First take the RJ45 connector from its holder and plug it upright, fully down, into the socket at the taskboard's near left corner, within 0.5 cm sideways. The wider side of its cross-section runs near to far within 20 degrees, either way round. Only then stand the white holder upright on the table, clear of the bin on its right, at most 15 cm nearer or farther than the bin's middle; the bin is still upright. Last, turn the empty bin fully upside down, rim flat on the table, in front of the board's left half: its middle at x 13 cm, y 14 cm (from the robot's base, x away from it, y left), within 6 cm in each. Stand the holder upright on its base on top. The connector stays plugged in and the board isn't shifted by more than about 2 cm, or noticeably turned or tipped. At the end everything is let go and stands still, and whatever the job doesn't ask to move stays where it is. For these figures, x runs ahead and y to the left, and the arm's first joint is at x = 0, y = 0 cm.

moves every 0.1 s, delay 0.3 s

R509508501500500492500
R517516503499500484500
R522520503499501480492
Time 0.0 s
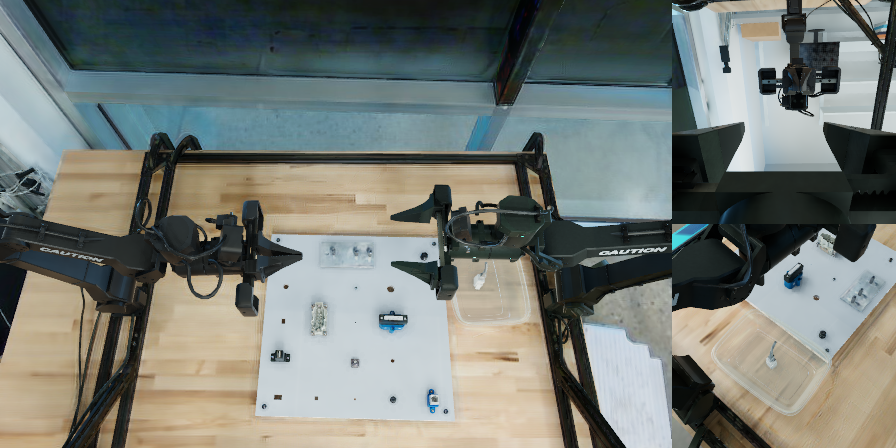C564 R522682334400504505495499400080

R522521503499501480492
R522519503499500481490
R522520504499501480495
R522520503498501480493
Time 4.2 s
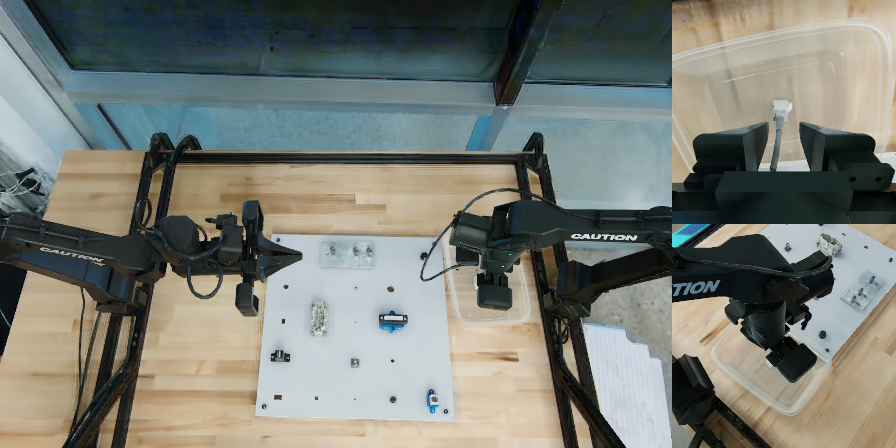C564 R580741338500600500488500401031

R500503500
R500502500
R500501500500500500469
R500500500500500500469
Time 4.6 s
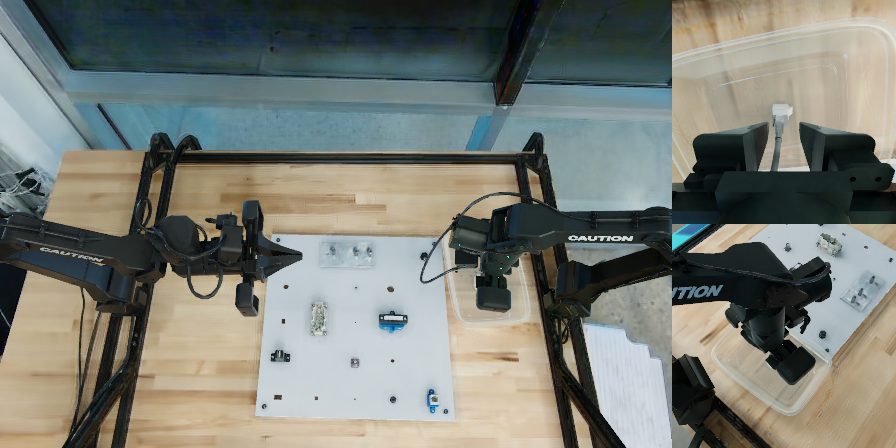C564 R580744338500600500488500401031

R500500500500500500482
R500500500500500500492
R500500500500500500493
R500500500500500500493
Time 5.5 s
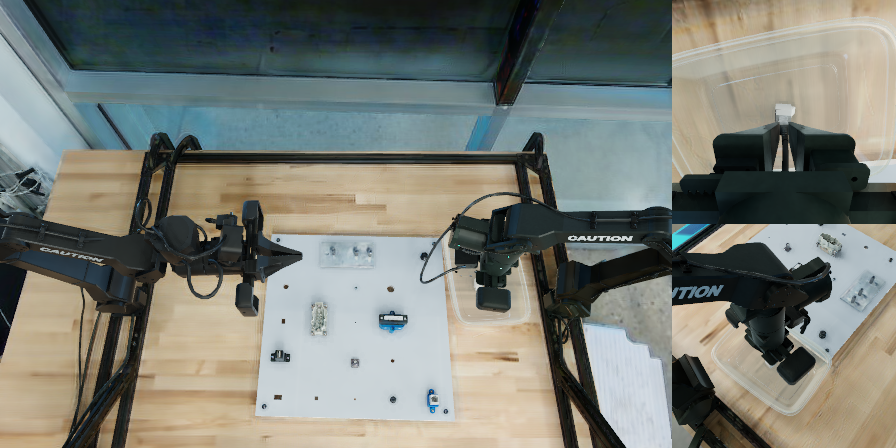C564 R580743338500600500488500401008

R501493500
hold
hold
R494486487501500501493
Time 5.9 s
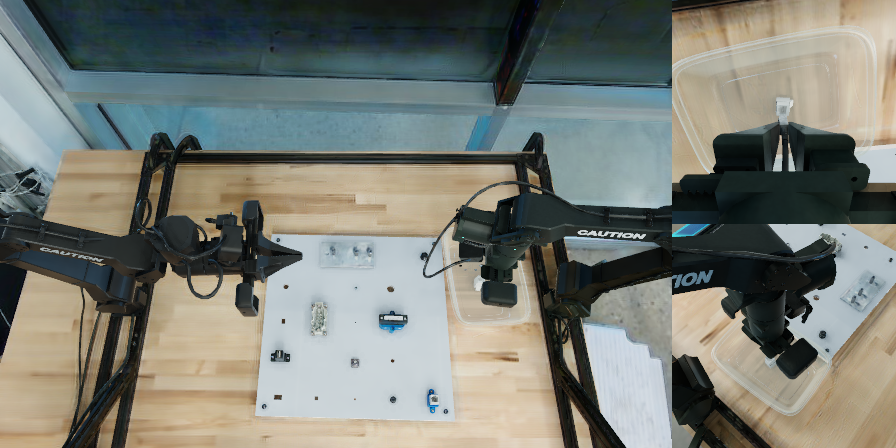C564 R580735338500600499488499401008

R488473474502499501493
R484478467502499502493
R484492467502498502493
R484499470503498502493
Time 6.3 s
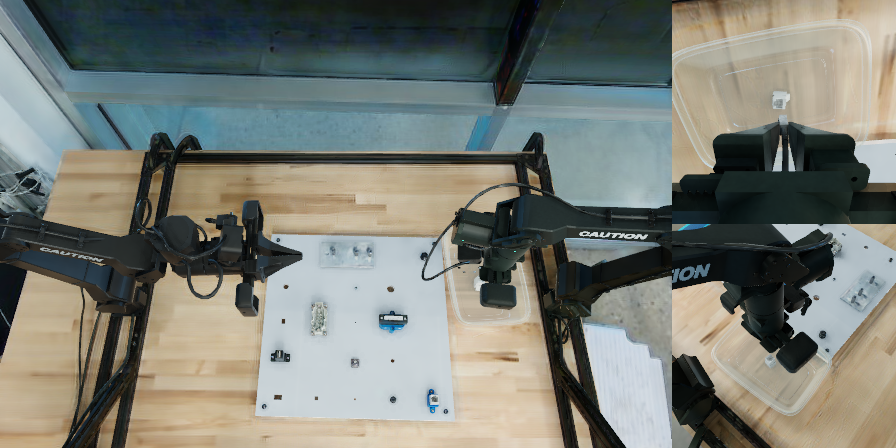C564 R578732335499600500489500401008

R484499470503499502493
R483500469503499502493
R484500470503499502493
R484500469503499502493
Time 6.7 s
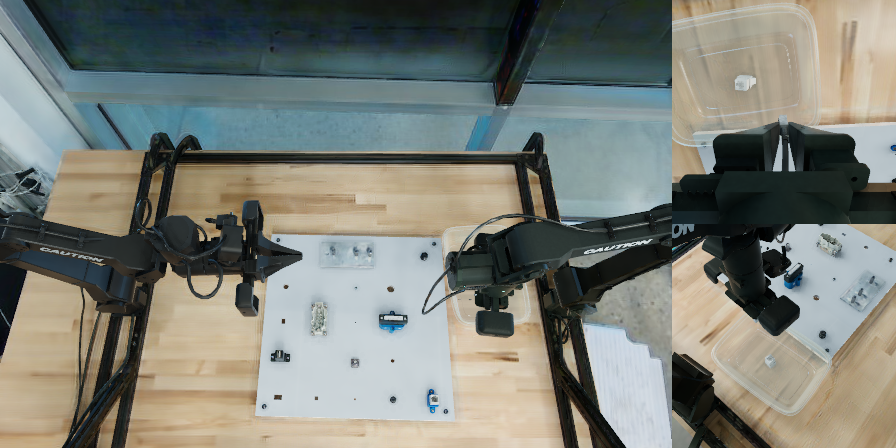C564 R572728322497600504492503400008

R484500468503499502493
R484499469503498502493
R484499470503498502493
R484500469503499502493
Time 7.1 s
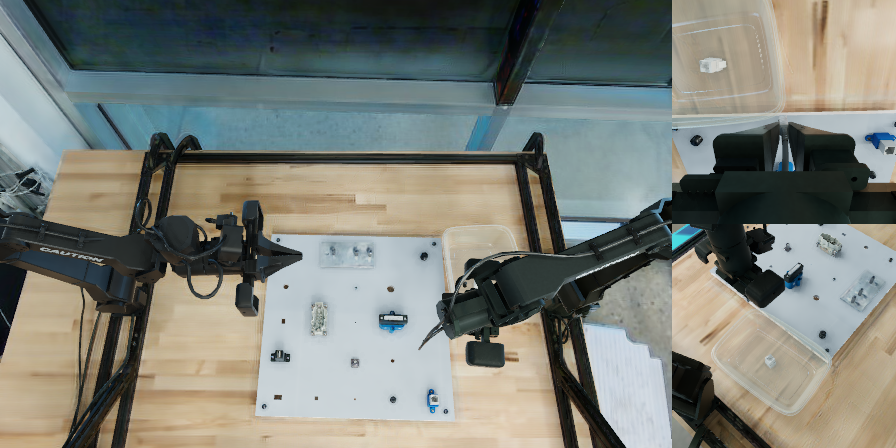C564 R565728310495600508493507400008

R484500469503499502493
R484500469503499502493
R484499469503499502493
R485500472503499502493
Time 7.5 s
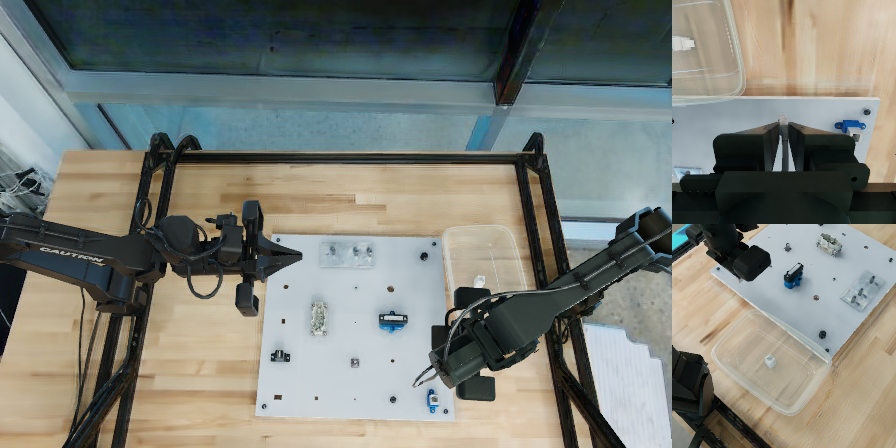C564 R559728298492599512495512401008

R491500482
R493501486
R493502486
R493502485501500501493
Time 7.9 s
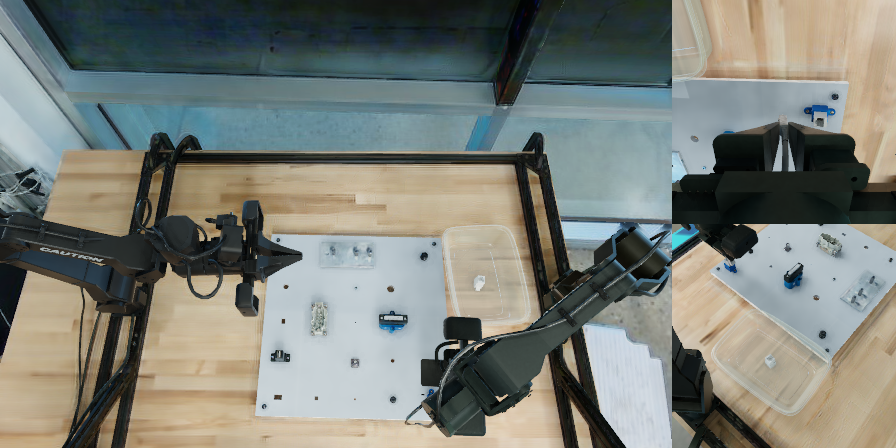C564 R553729287490598516497516401008

R495502488
R496502491
R496502493
R497501494
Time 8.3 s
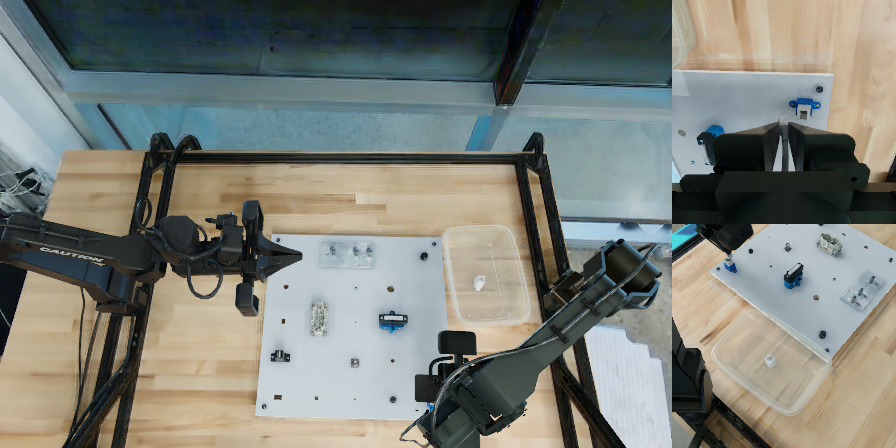C564 R550729282490598517497516401008

R497500494
R498501495
R497501495
R498501496
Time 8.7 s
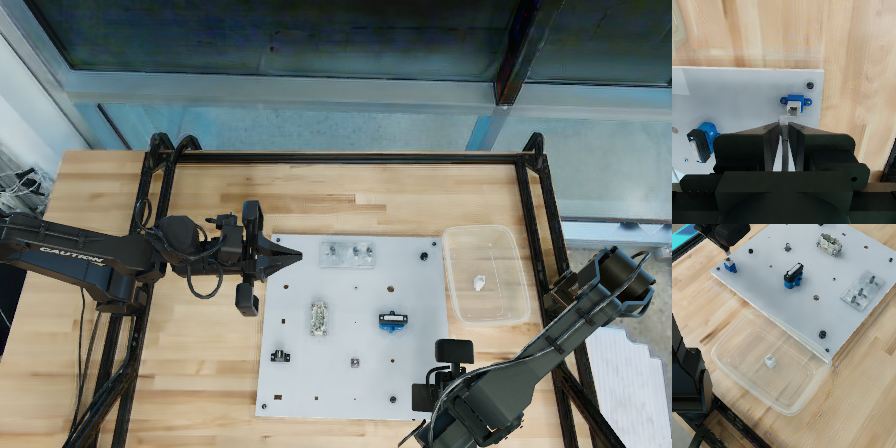C564 R549730279489598517497517401008

R499500497
hold
hold
hold
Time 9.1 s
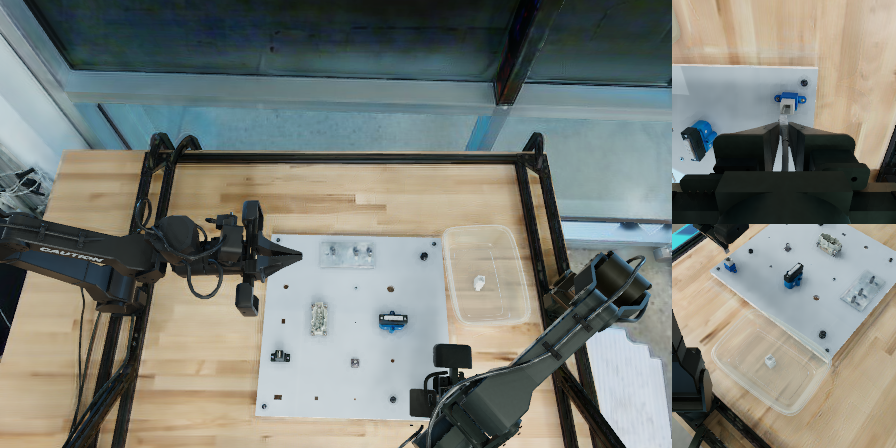C564 R548730277489598517497517401008

R499502500
R499505500
R499506501
R500505501
R499504501
R499505501
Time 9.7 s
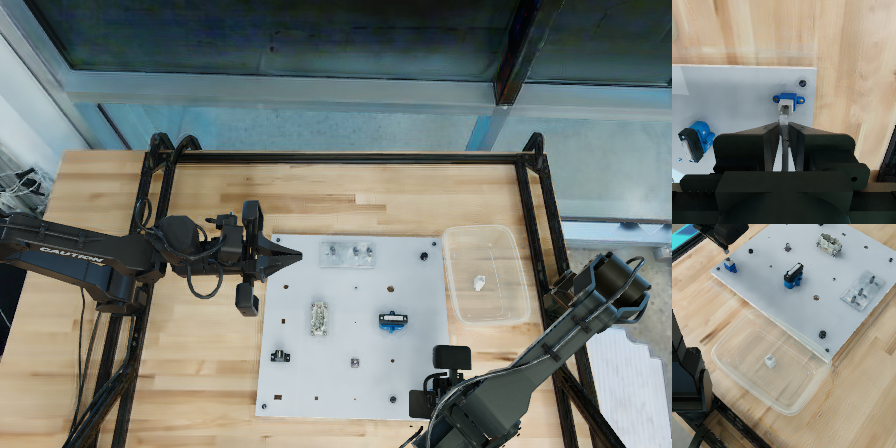C564 R548732277489598517497517401008

R499506500
R499505500
R500505500
R500505501
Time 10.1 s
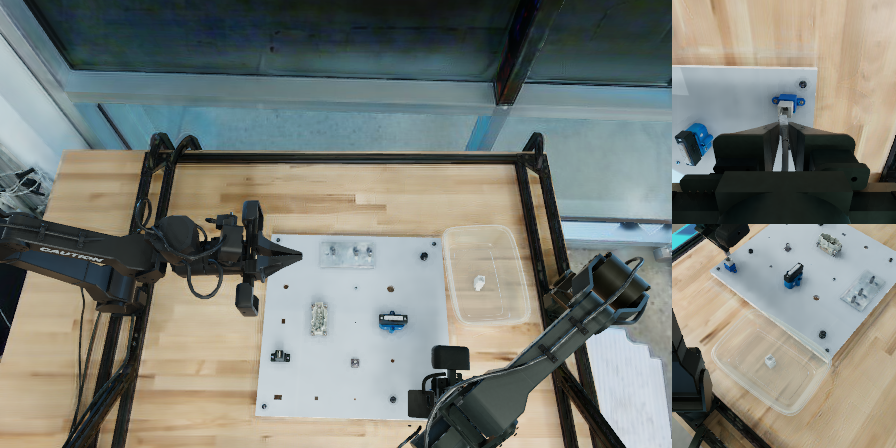C564 R547733277489598517497517401008

R500505501
R500504500
R500504500
R500505500
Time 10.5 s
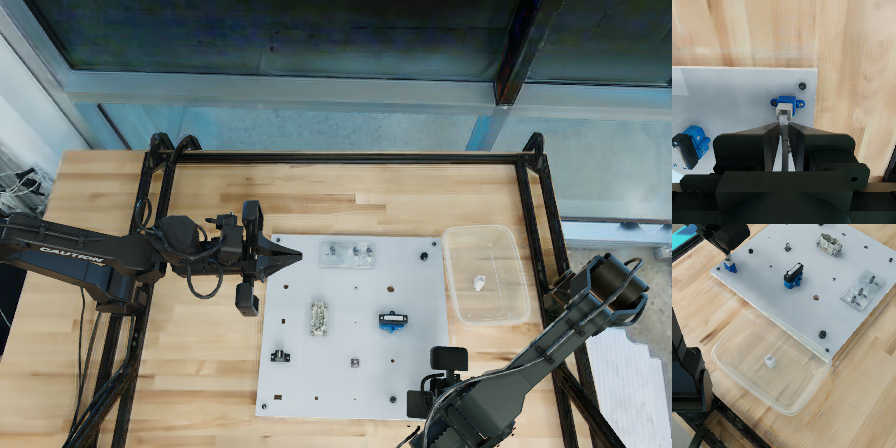C564 R547735277489598517497517401008

R500500500
R500500500
R500500500
hold
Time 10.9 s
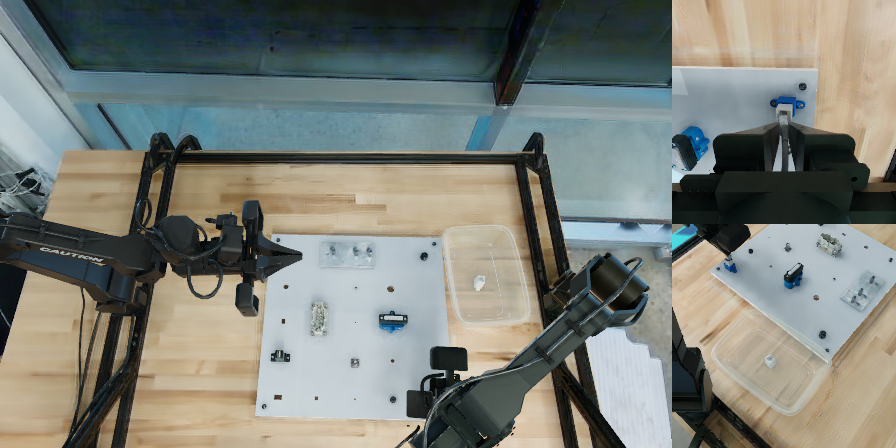C564 R547736277489598517497517401008

hold
R501501499
R502501499500500501493
R503501498
R504501498
R504501498
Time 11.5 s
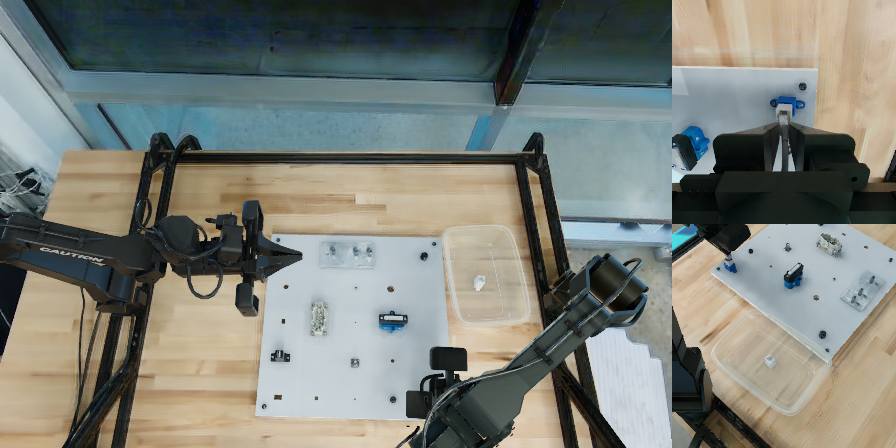C564 R547736277489598517497517402008

R504503498
R502502499497500498493
R501501499494499496493
R501501500493499495493
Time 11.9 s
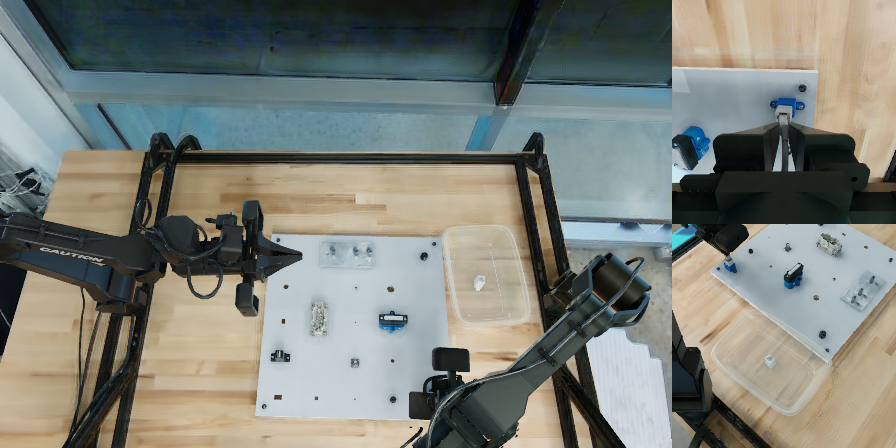C564 R548736277487597518497518402008

R501501500494499495493
R501501500494500495493
R501501500493500495493
R501501499493499495493
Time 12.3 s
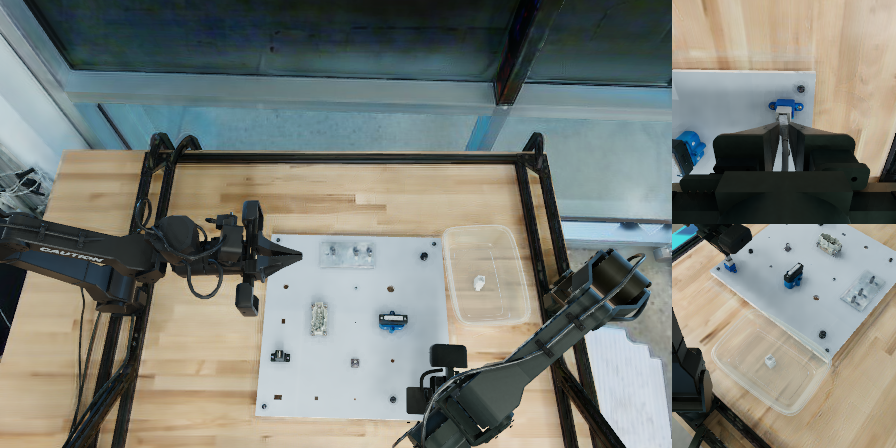C564 R548736277491599511498511401008

R501501499494499495493
R500500500496499497493
hold
hold
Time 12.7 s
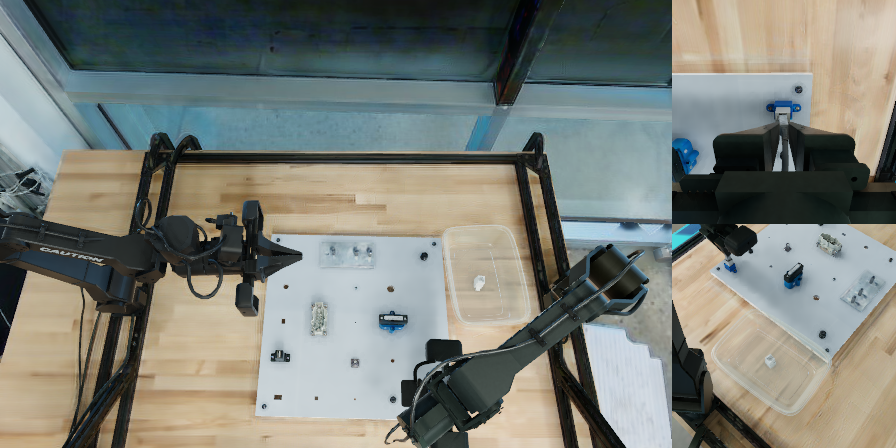C564 R548736277497600502498502400008

hold
hold
hold
R500500500
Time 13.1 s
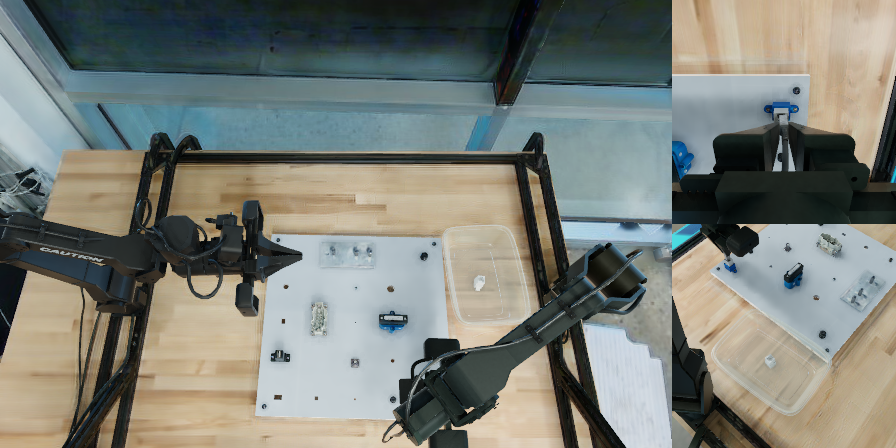C564 R548736277499600499499499400008

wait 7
R500502500
R500505500
R500504500
R500500500
hold
R500500500
R501499501
hold
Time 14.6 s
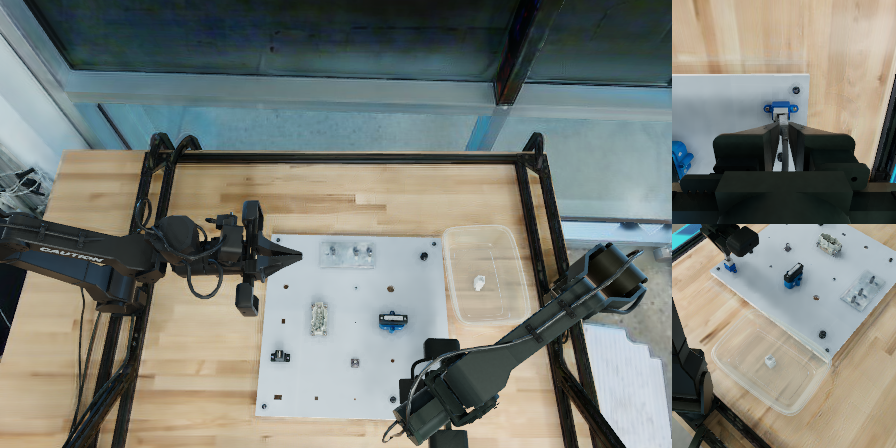C564 R548736277499600499499499400008

R500494501503501503493
R500488501507501505493
R498486502512501508493
R498487503516502510493
R499493502510501506493
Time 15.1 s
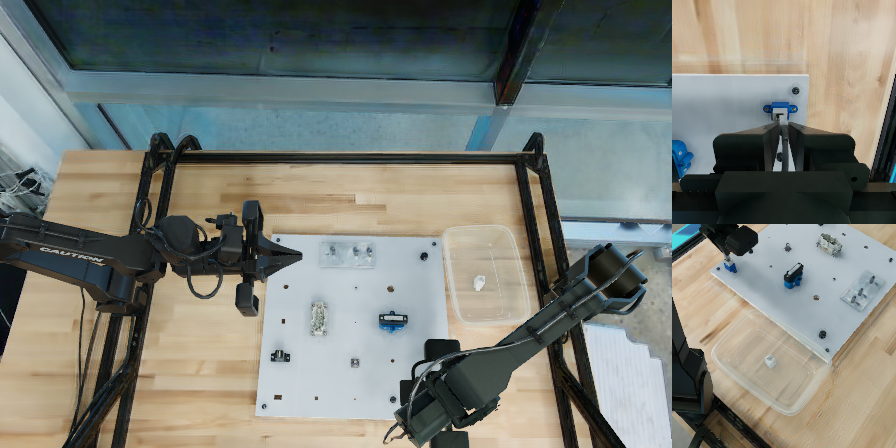C564 R548735276498600502499502400008

R499497501503500502493
hold
hold
hold
